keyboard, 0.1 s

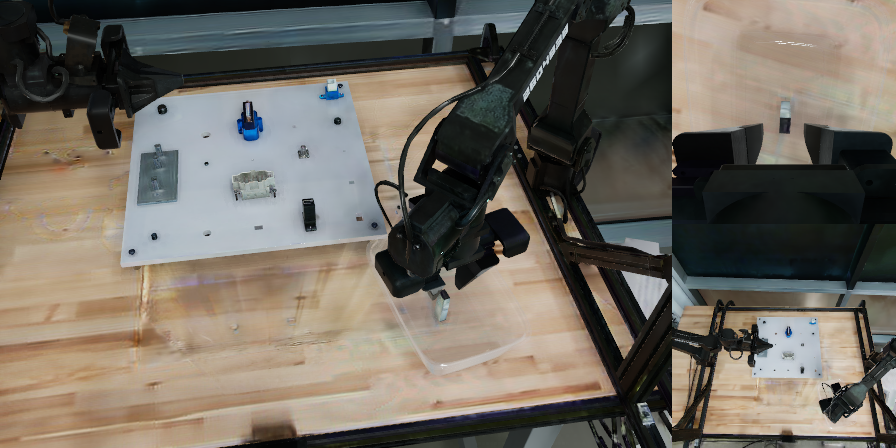R 139 692 520, 1 100 1, -91 1 -40, 35. Camera 759, 0 74 67, 100 0 0

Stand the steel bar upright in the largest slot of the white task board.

> f2 x1
